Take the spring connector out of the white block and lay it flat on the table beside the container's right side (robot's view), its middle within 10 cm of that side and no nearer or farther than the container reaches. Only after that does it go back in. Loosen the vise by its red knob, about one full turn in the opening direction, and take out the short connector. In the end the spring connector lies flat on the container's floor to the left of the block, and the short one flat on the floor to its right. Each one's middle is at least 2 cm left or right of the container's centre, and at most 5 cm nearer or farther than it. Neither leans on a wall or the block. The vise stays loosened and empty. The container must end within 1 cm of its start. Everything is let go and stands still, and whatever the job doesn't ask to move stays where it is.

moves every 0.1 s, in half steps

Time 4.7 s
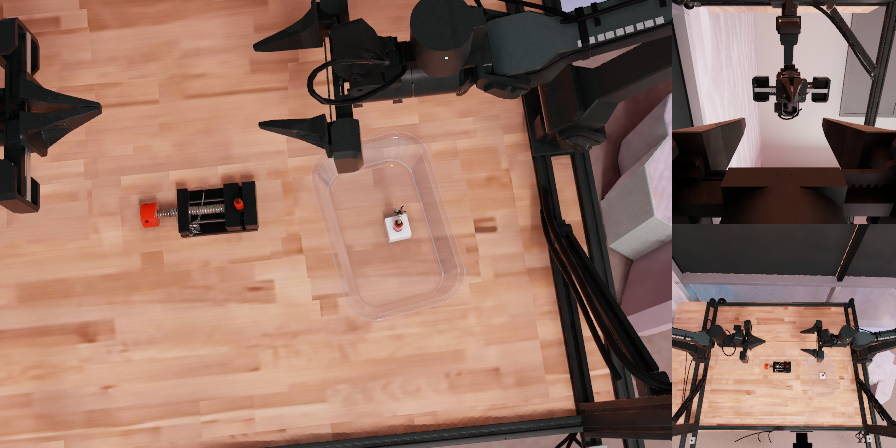C577 R480707334401509492509500400080

R515510494501498496460
R533520488500498490460
R559538478502496481469
R578550471505496475488
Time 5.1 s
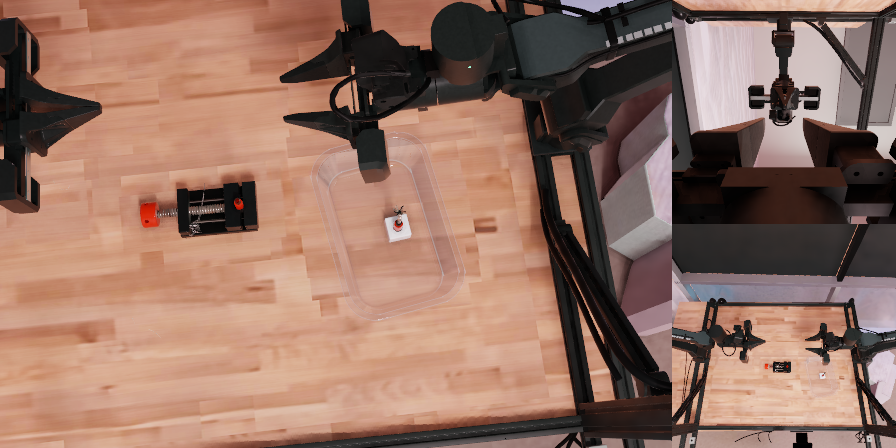C577 R488711331402517490511501401038

R592558467506494471500
R597562466504494470500
R599564464502494468500
R598566462504494467500
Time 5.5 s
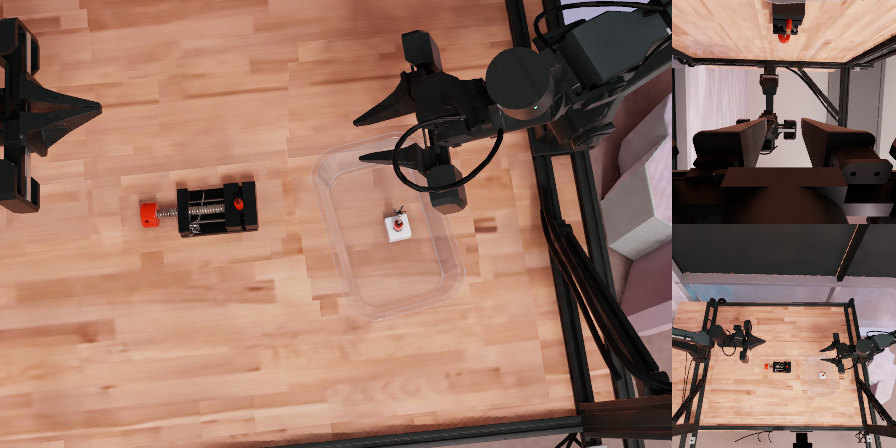C577 R508723323408538486516502401036

R591572461505494465500
R587576457505492465500
R564586457504492467500
R543594457504492467500
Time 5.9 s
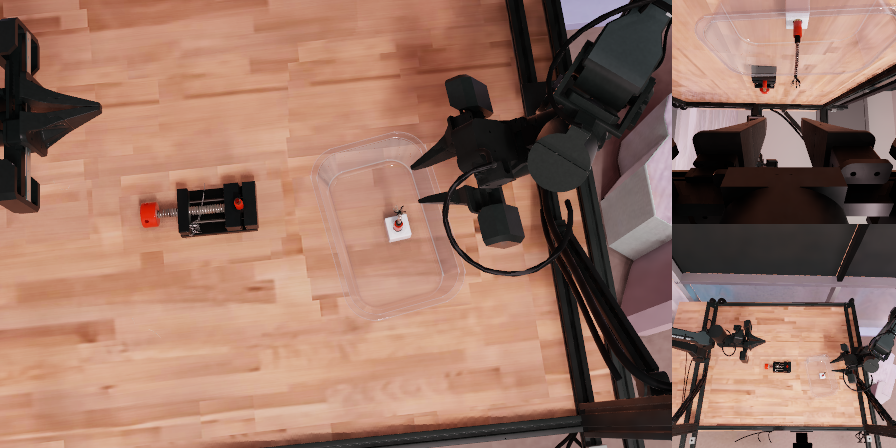C577 R523737315419557483520500402036

R516594471504494473500
R499590486505496478500
R491568495504496485500
R493548496503496490500
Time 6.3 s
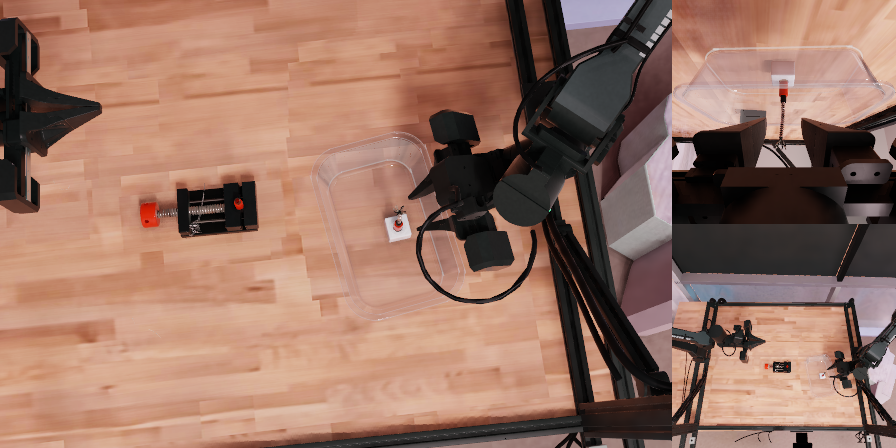C577 R524753312429569483523500403036

R497524497
R500508500
hold
hold
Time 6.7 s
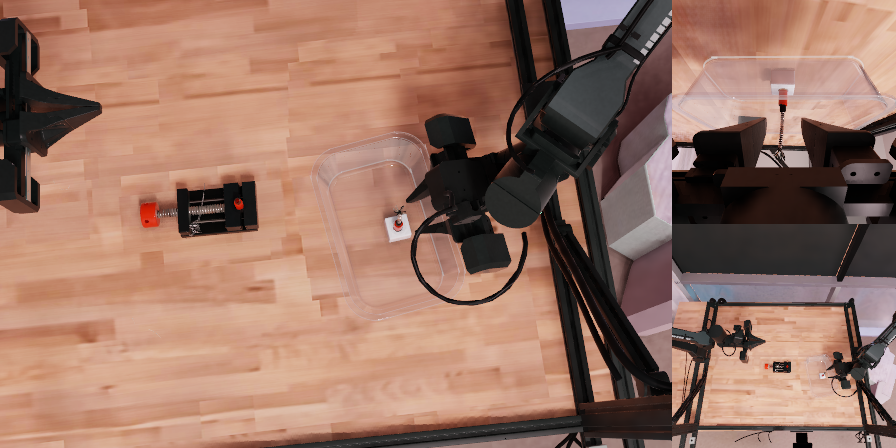C577 R524756312431570483524501403036

R490512500500502500488
R481520498498502499488
R477524494498500499493
R477524494
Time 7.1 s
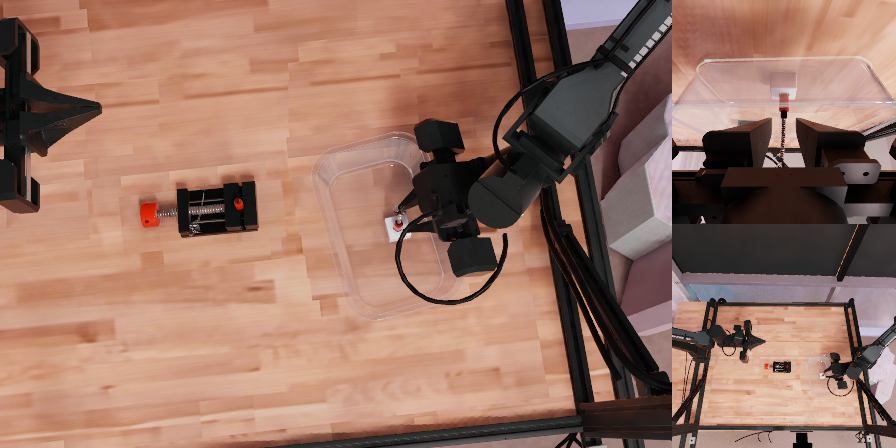C577 R520759311431570483523500403025

R483520496
R487514497
R494508498
hold
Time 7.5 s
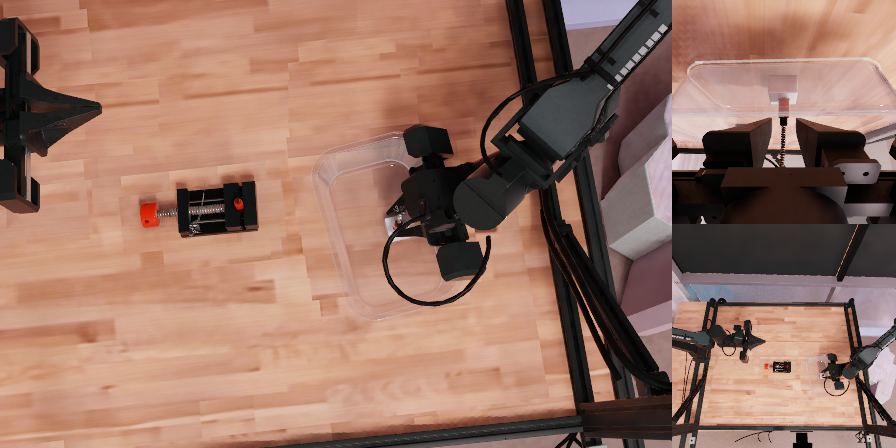C577 R518761311431570483523499403025

hold
hold
R503502500500500500475
R502502501500500500475
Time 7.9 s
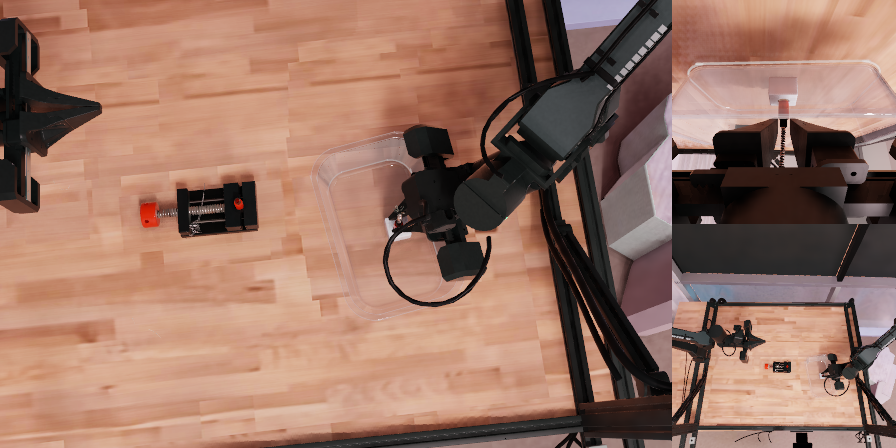C577 R518762311431570483524500403011

R500500500500500500488
R500500500500500500490
R500498500500500500490
R500500500500500500490
R500484500
R500470500
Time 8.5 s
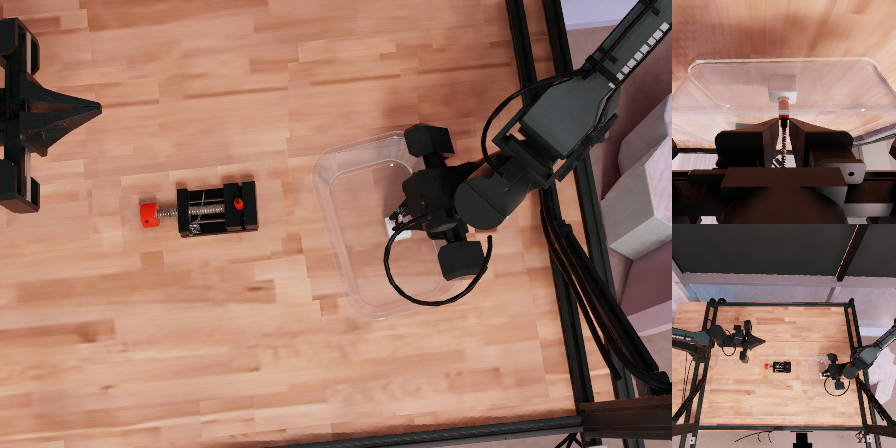C577 R518760311431570483524500403010

R500448500
R500438500
R500442500
R500452500
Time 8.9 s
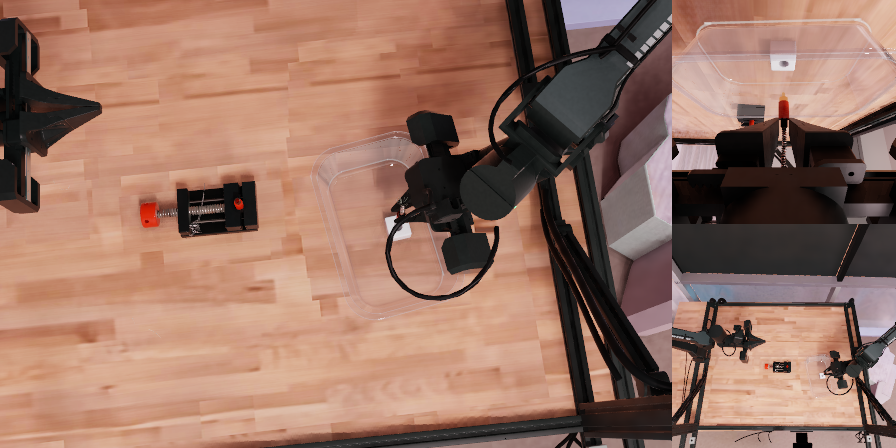C577 R518749311431570483524500403010

R500474500
R500490500
hold
hold
R497500513498504490490
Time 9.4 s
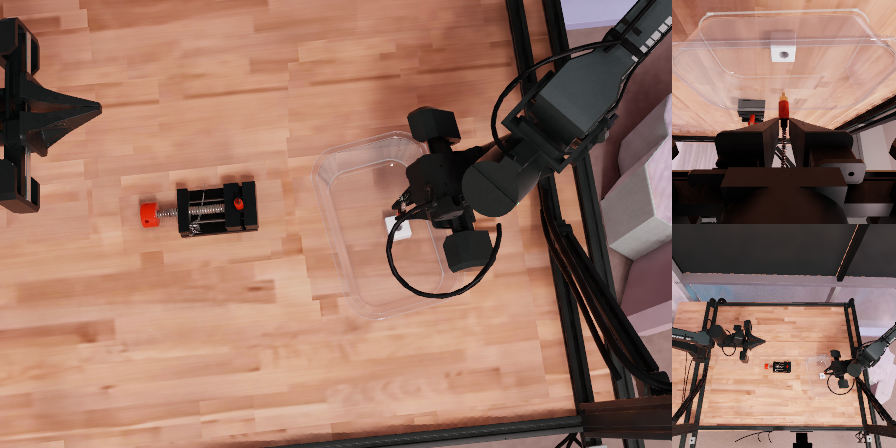C577 R518747311431571484523500403010

R493500528498508480490
R488502550498516462490
R485504565496520448490
R485502575496522442490
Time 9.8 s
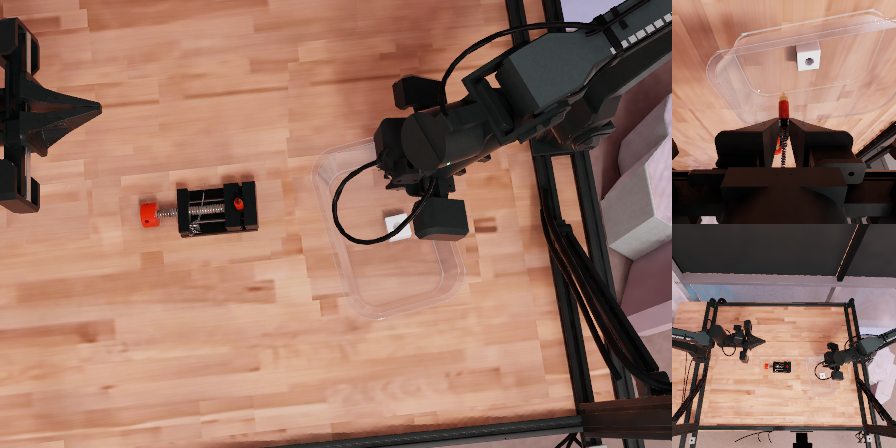C577 R515747322453587489509492401010

R486504577495522439490
R485508578495522439491
R485510578494524438490
R486514577494524438490
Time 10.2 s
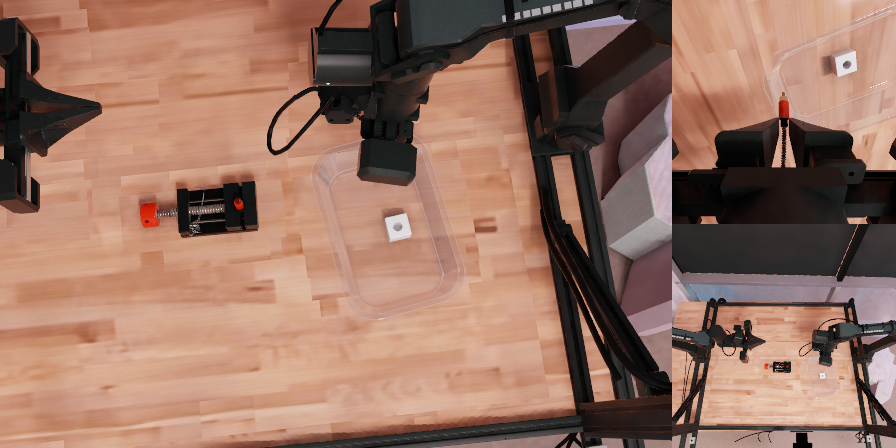C577 R512748338492599490488489401010

R486516577494524438490
R488528568494522438490
R489536561494524438490
R495556537496522442490
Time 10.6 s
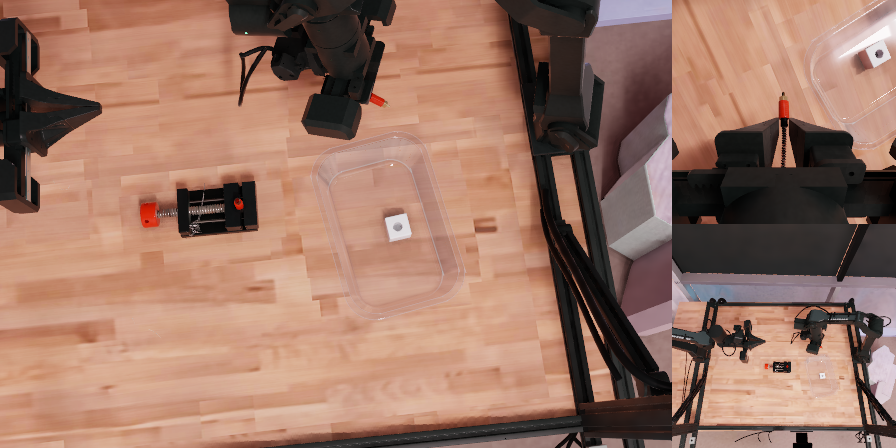C577 R510755350531594483469494405010

R499572520496522445490
R501570506496514461491
R500562503496510476491
R500540500498504490491
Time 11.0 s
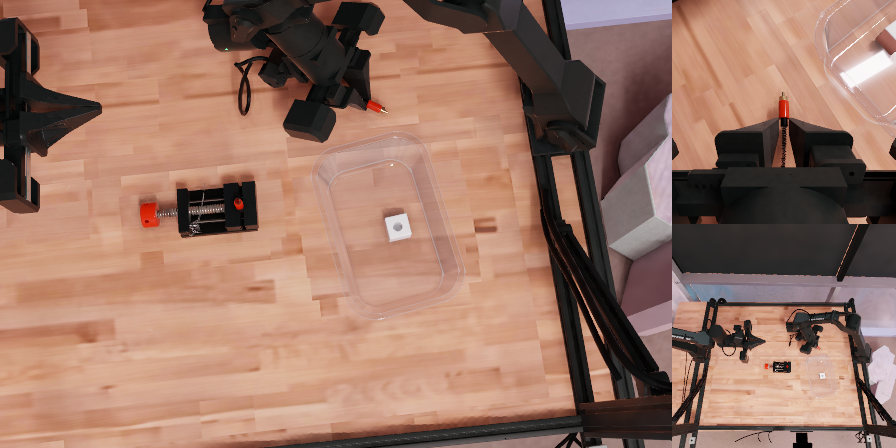C577 R510768352551583478459501409010

R498526499
R498510499
R500504500
hold
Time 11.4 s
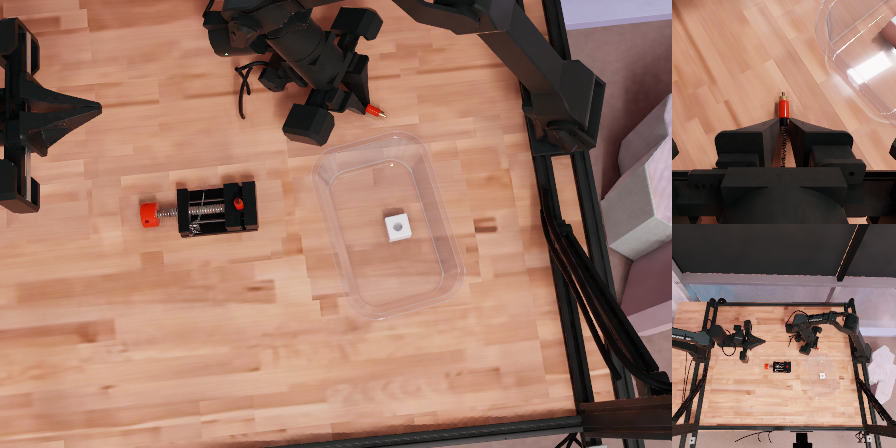C577 R510770352551583478459501409010

hold
R500500500501500498533
R500500500501500498533
R500500500502500501526
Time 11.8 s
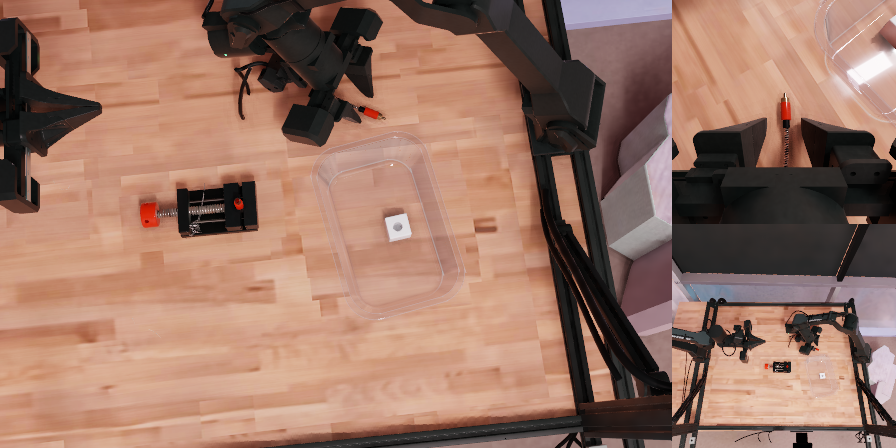C577 R510770352552583478459501409038

R500500500500500500507
hold
hold
hold
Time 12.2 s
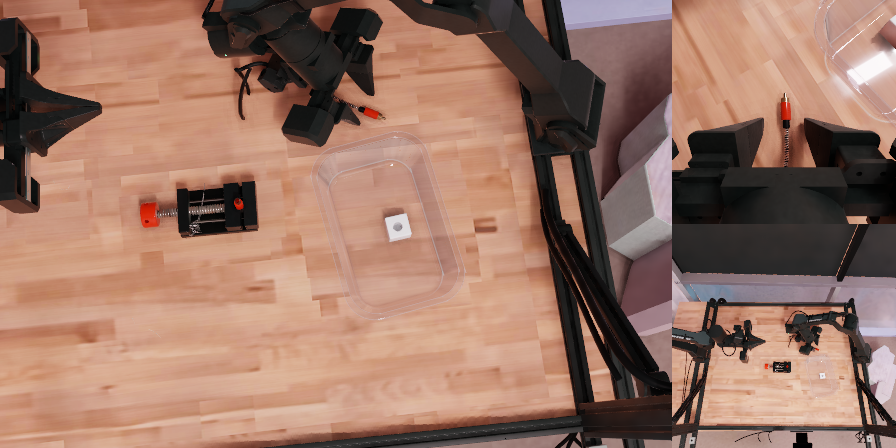C577 R510770352552583478459501409042

R502482501502498504500
R500462500503498505500
R500432500509490515500
R497414500515482523500
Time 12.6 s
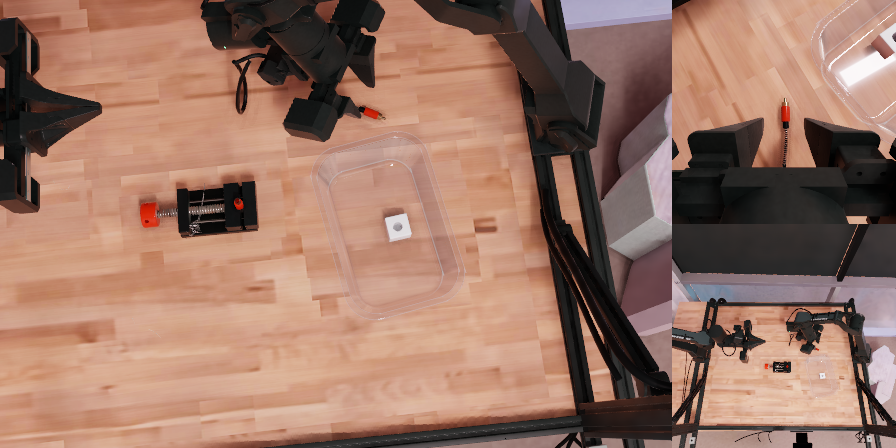C577 R509760352547587483463502407042

R461428478522476533500
R430452456524472537500
R406478439524472537500
R398494435522474536500
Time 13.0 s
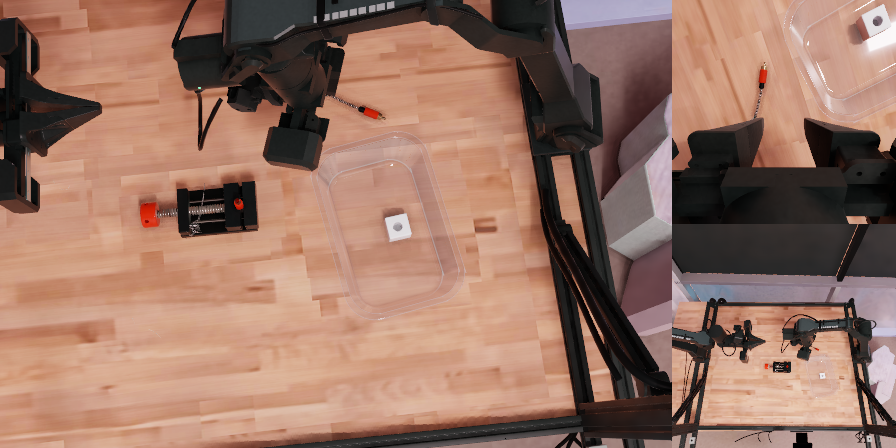C577 R495752343525597505480510403042

R394502434522476536500
R394502434522476536500
R394500434522476536500
R394500431522476536500
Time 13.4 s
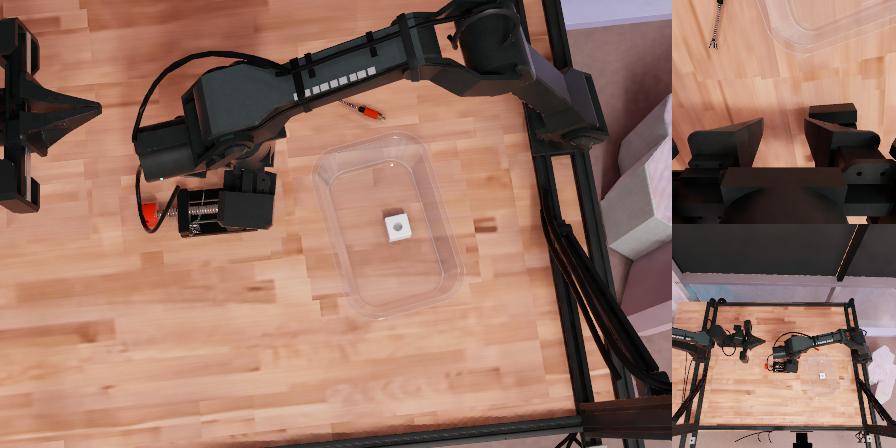C577 R474753329498598522494522403042

R394500431523476535500
R394500431523476535500
R395498432522476536500
R395500432522474536500
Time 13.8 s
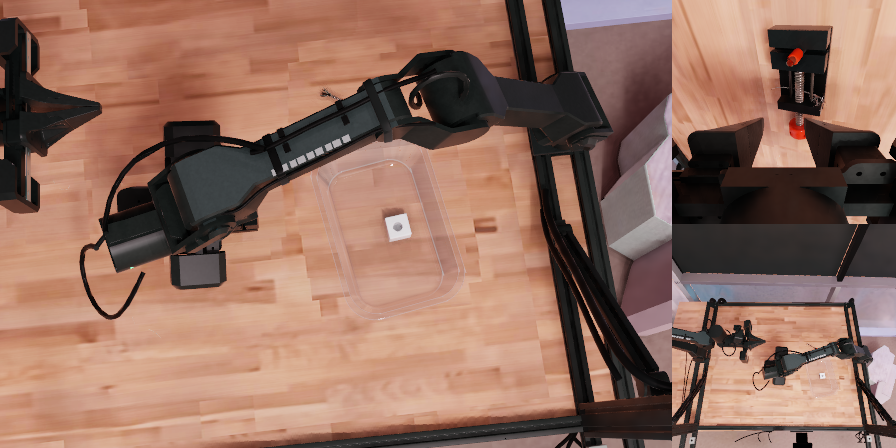C577 R453754315470589534504536407042

R413514452530480530500
R433532468538486523500
R466536491532494511500
R489532504525498505500
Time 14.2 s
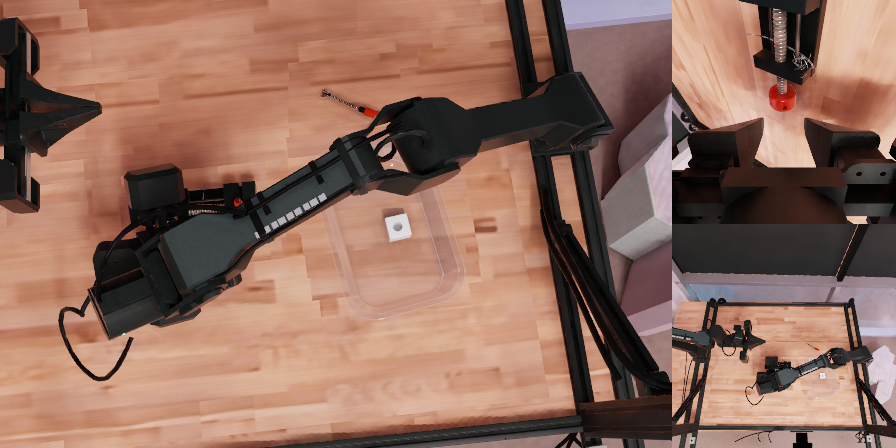C577 R442760310456576548507556418042

R499516507512500502500
R500506503
hold
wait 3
R498512509
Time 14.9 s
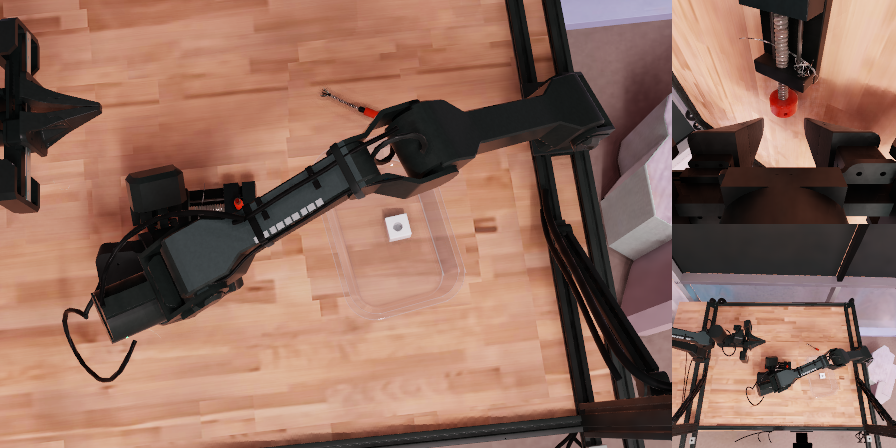C577 R442762311455574551506559420042

R499524520
R498526519
R497518516
R498506506
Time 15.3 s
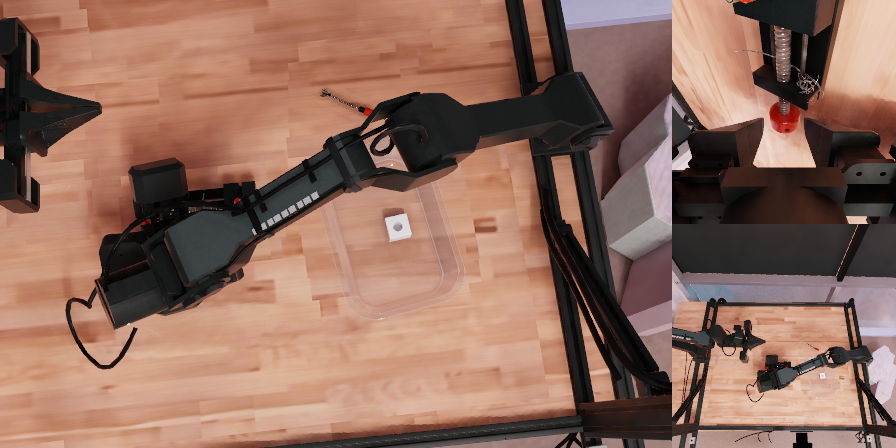C577 R441766314455574551507559420042

hold
hold
hold
R502502501498500499479
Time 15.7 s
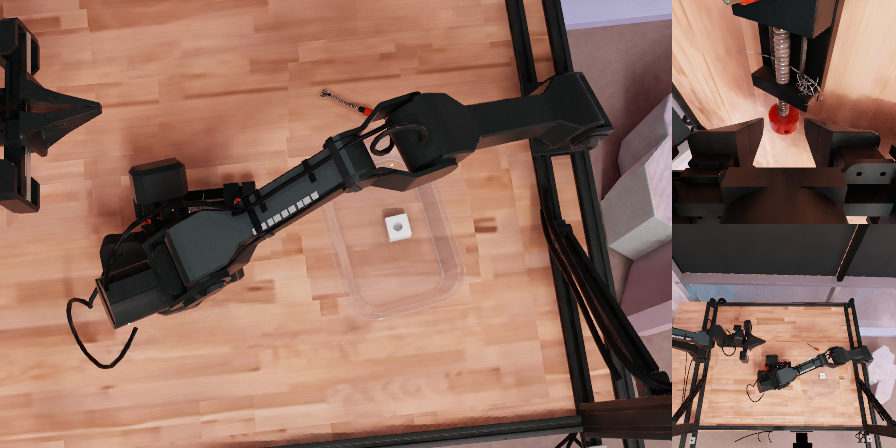C577 R442766314455574550507559420038

R500502503496500499479
R499502502474498497487
R500502500453498495490
R500502500433498494490
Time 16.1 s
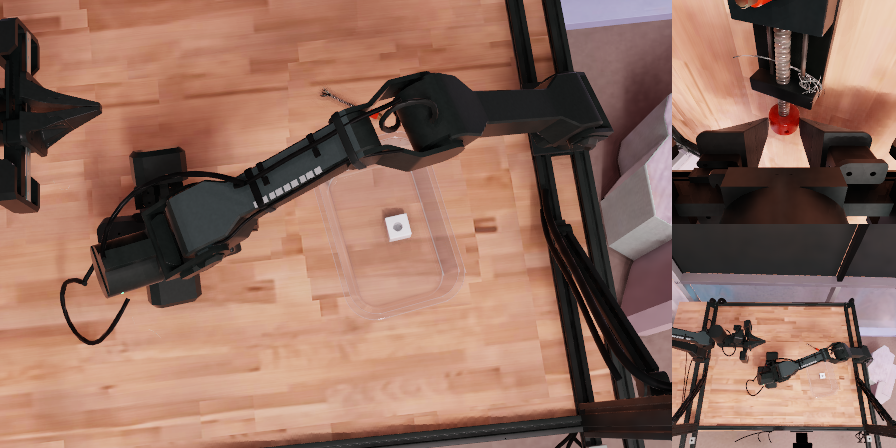C577 R442766315457584532508539408032

R498500499423498494490
R499502502415496493490
R501502498414496492490
R501502498415496493490
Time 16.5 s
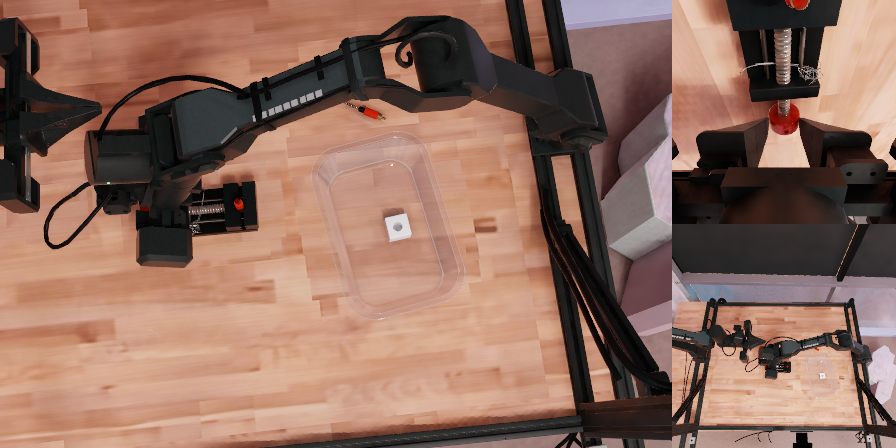C577 R441767315461590480508482402032

R500502497420496494490
R501502498435498494490
R501502498448498494490
R501502496471498497490
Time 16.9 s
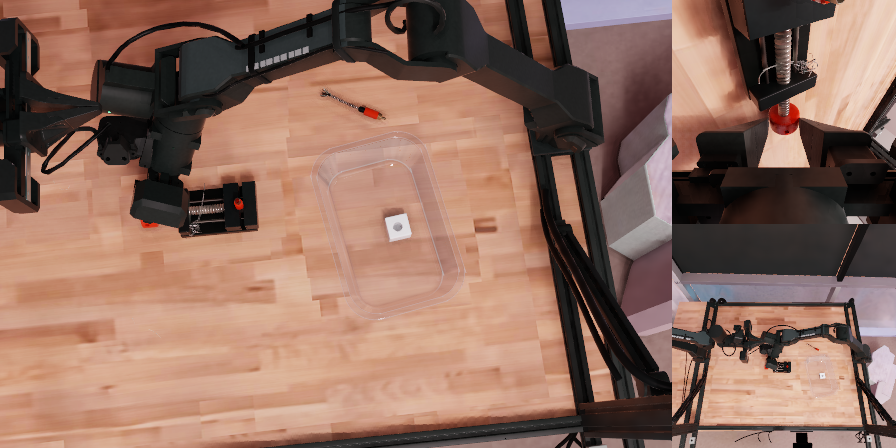C577 R441767316464575445505443418032

R500504497490498500490
R501502496
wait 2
R500502497
R500502497
hold
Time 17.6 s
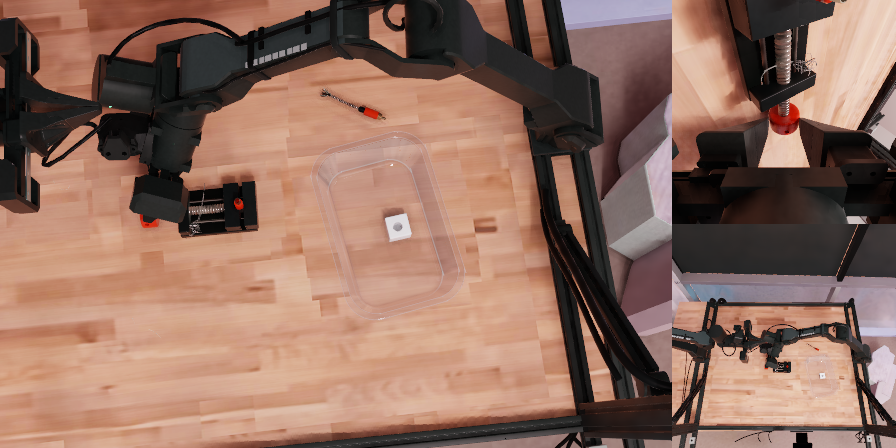C577 R441767316464574443505441420032

R498500499518502500514
R498498499537502502512
R498498496563502505508
R498500499579504508500
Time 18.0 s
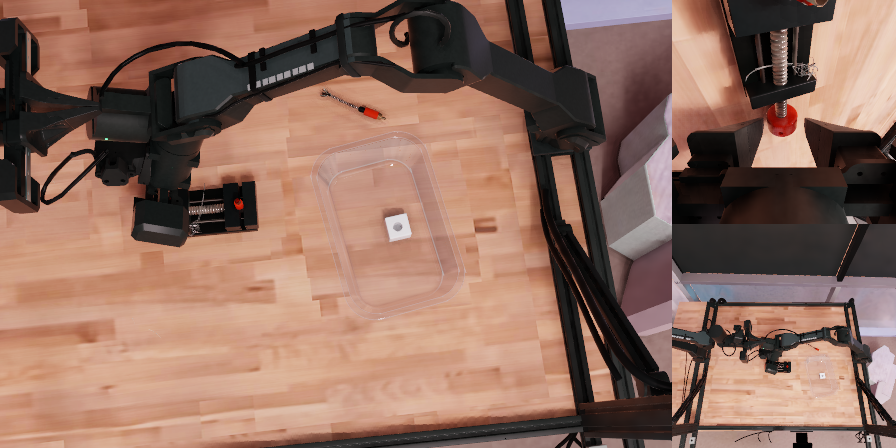C577 R441767315463587468507468405043

R499502502589504508500
R502502501592504508500
R502498501589504508500
R500498503585504507500
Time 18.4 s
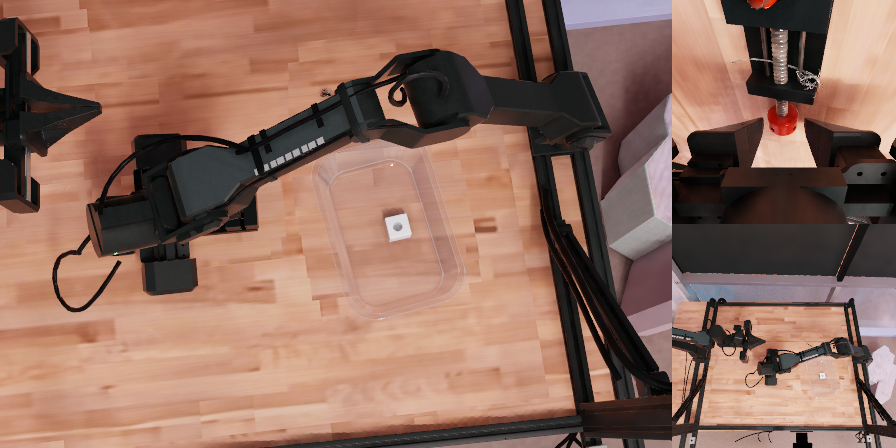C577 R441766314457587525508531405043

R500498503570502506500
R500498503556502504500
R500502503530502501500
R500500500510502500500
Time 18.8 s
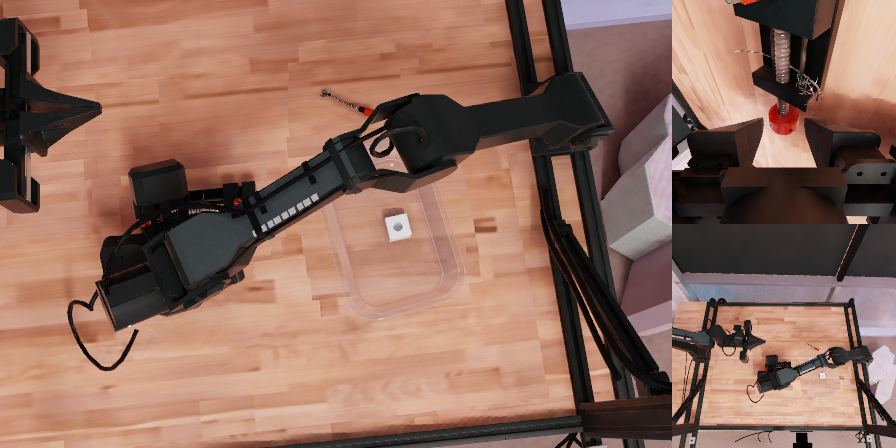C577 R442766314455574551507560420043

hold
hold
hold
hold
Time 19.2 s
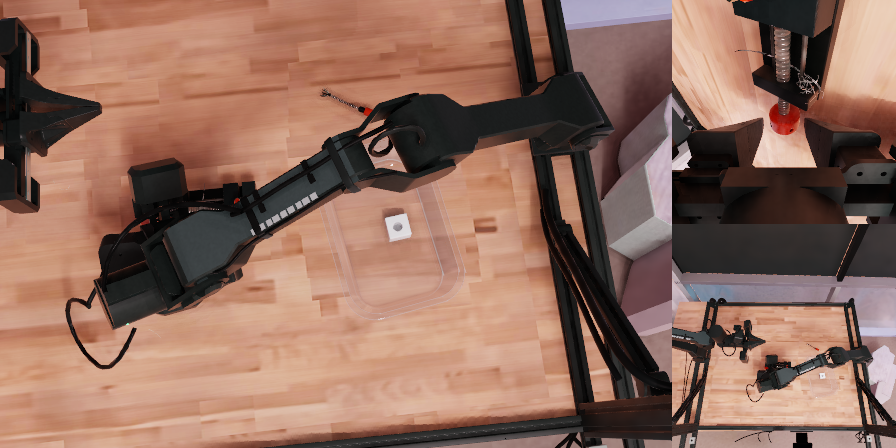C577 R441766314456574551507559420043

R499502502497500500478
R499504502494500501478
R499502502473498498487
R500500500451498496490
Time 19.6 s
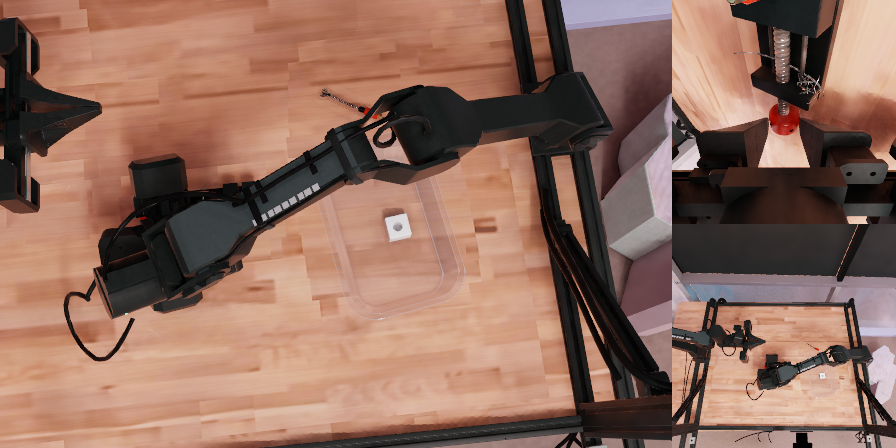C577 R441766314456579542507549413032

R500500500433498494490
R498502499423496494490
R500502500415496493490
R501502498414496492490
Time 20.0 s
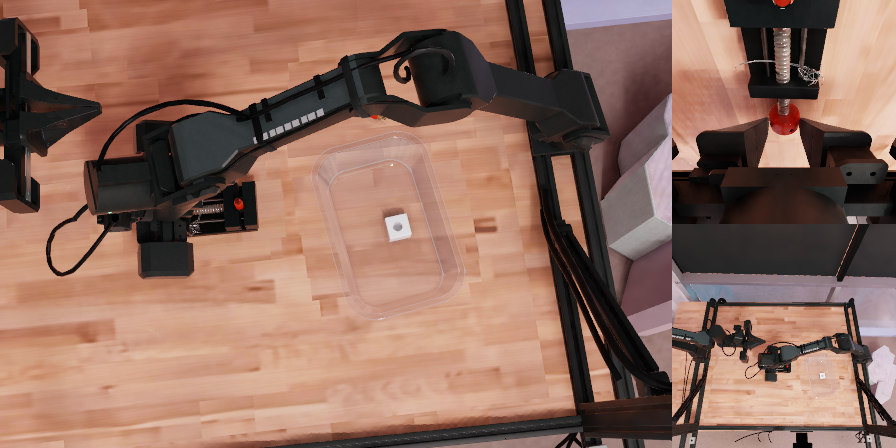C577 R441766315460591494508496400032

R503502497417496491490
R501502498421496492490
R501502498434496495490
R501504498447498495490
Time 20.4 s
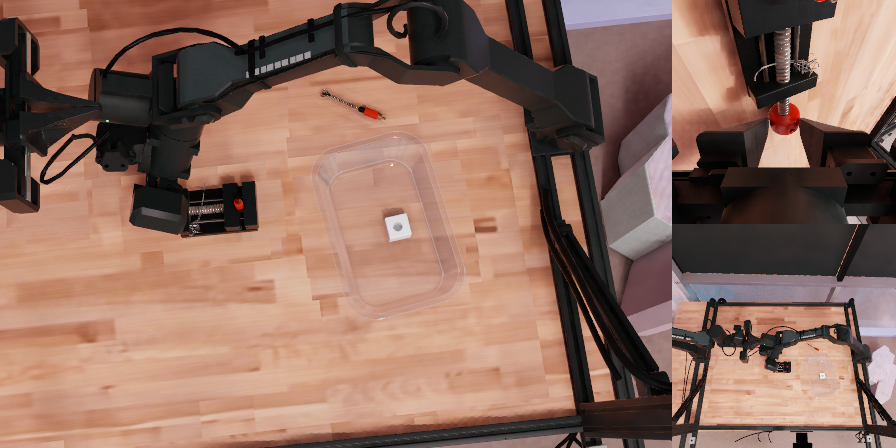C577 R441767316464578449505448415032

R501502496471498497490
R501502496491498498490
R501502496
hold
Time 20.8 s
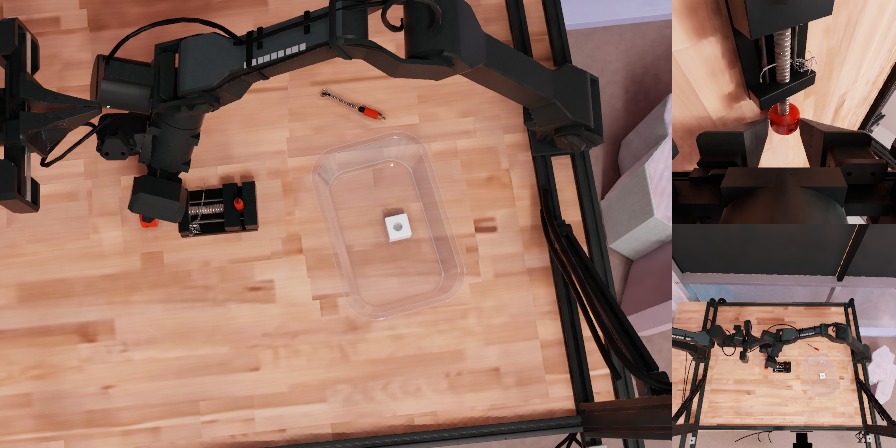C577 R441767316464574443505441419032

R501502496
R501502496
R501502496
R501502496
R500500497519500502514
R498498499536502503512
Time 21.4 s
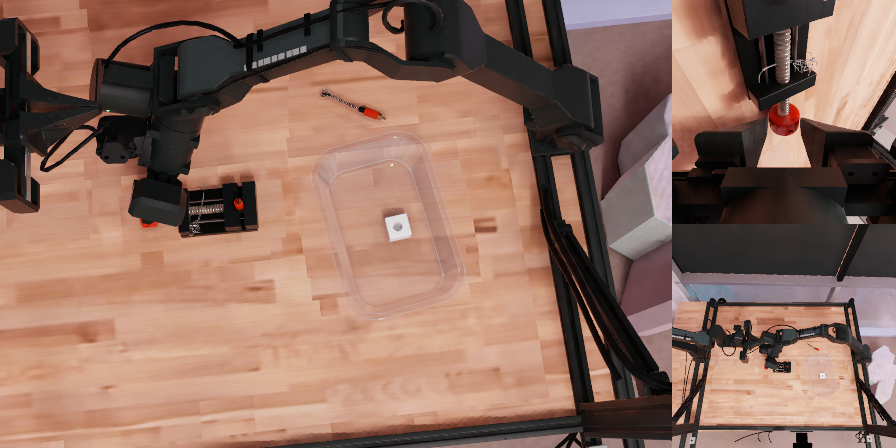C577 R441768315464578449505447415038

R498500496563502505508
R500500497579504508500
R500500500589504508500
R502502501592504508500
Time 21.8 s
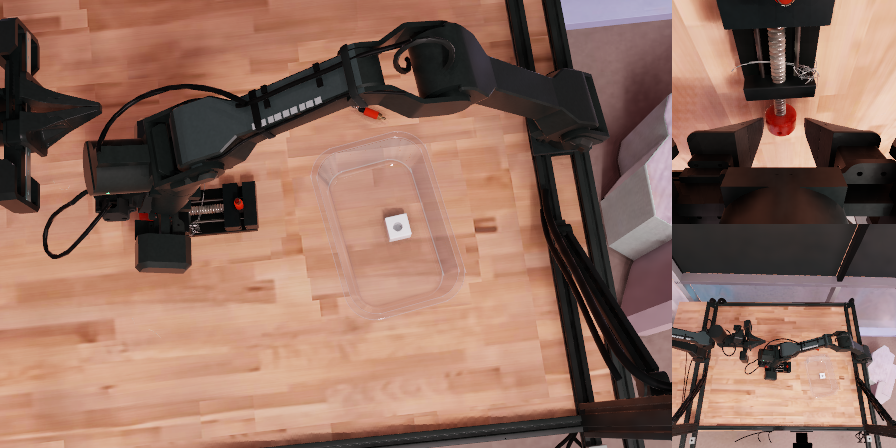C577 R441767314460591497508500400042

R500498503589504508500
R502498501585504507500
R502498501570504506500
R502500504557502503500
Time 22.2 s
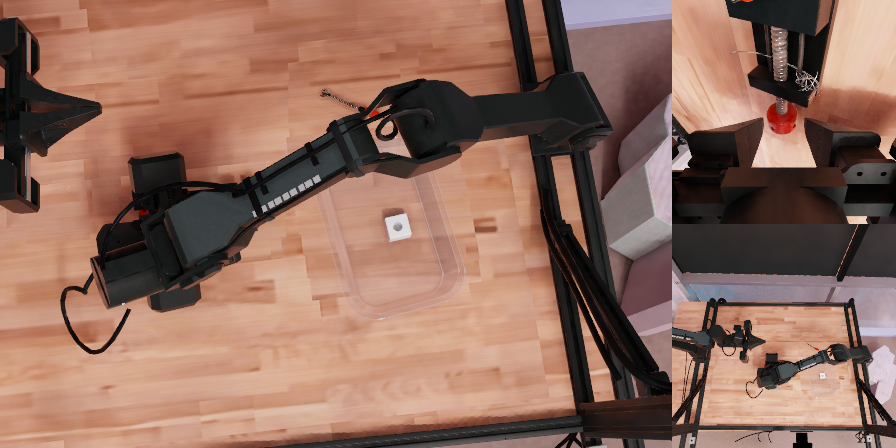C577 R441766314456578544507552415042

R500500503530502501500
R500500500510500500500
hold
hold
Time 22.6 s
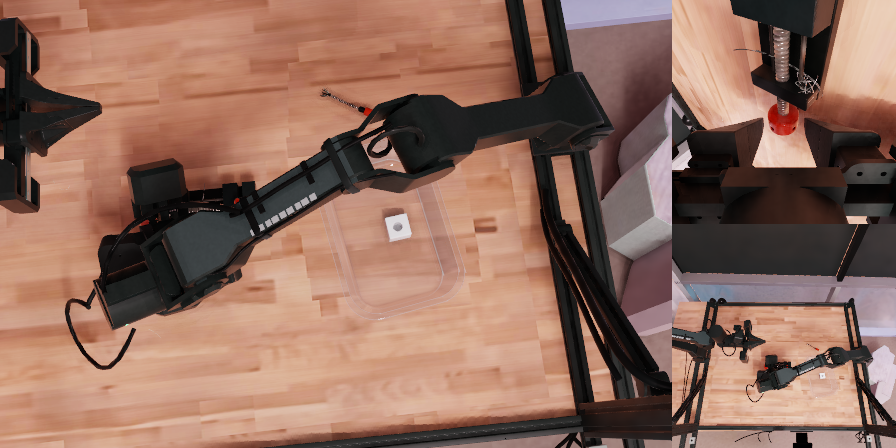C577 R441766314456574551507559420042

hold
hold
R500502500497500500478
R500504503494500501478
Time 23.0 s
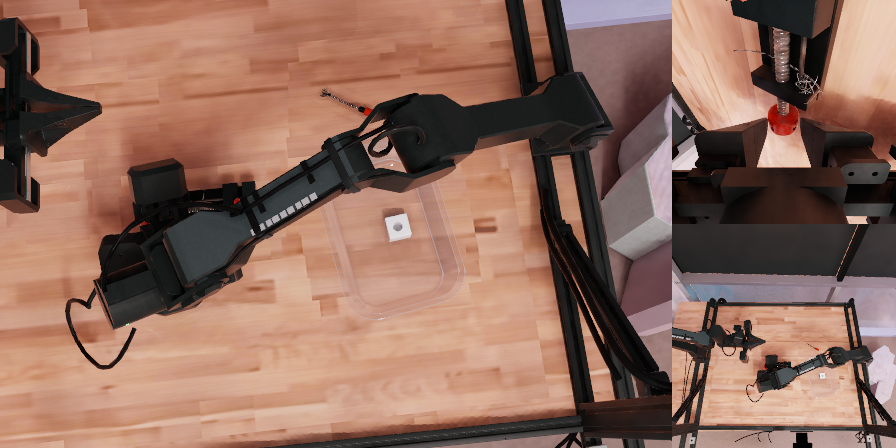C577 R441766314455574550507559419033

R500502503473500498487
R500502500453498495490
R497500500431498493490
R498502499421496492490
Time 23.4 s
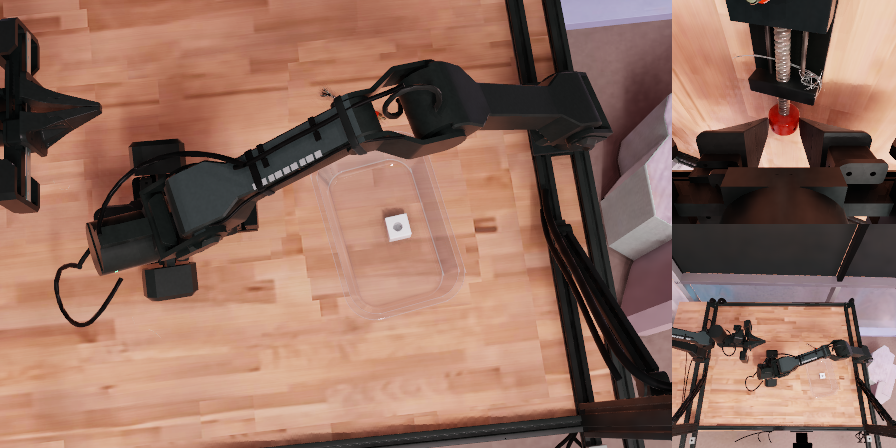C577 R441766315458588521508526404032

R500502500417496494490
R500502500415496493490
R501502498417496491490
R501502498418496493490
